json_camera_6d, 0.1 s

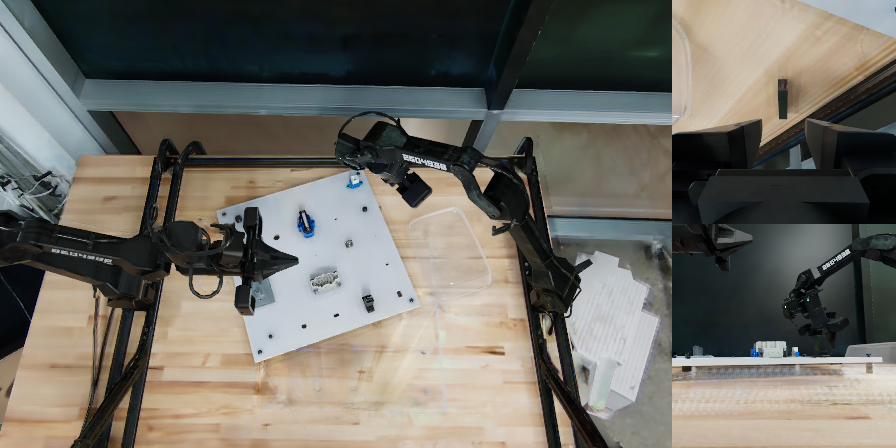R 165 -112 1136, 40 8 91, -62 -71 34, 35. Camera 1053, -1 -42 -91
{"arm": {"position": [0.165, -0.112, 1.136], "rotation": [-0.671, 0.704, 0.233, -0.621, -0.706, 0.341], "gripper": 0.035}}

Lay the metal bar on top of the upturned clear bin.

{"arm": {"position": [0.165, -0.113, 1.137], "rotation": [-0.676, 0.699, 0.233, -0.618, -0.710, 0.338], "gripper": 0.036}}
